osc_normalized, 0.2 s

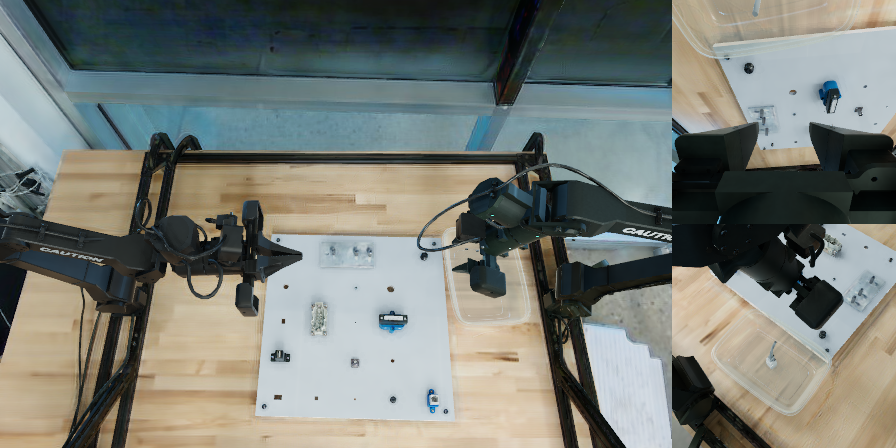R 250 -41 188, 49 -2 -87, 10 99 4, 51. Camera 475 296 1021, 0 -43 -90, -100 -1 0

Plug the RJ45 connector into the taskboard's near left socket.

[-0.107, -0.016, -0.085, 0.016, 0.211, -0.001, -0.10]
